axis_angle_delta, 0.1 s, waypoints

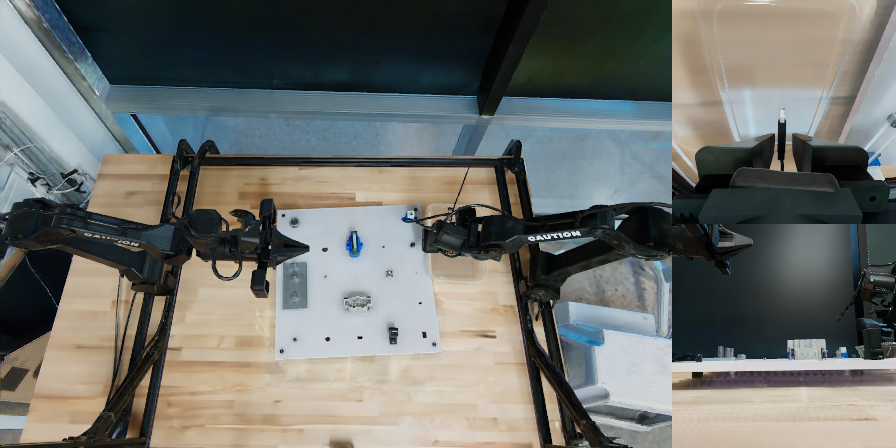R 188 -132 36, 7 -50 -86, 100 1 8, 16. Camera 474 299 1033, 1 -43 -90, -100 0 -1

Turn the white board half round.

position: -0.3 2.5 4.3; rotation: -0.86 -0.06 -0.51 0.7; gripper: 2.8
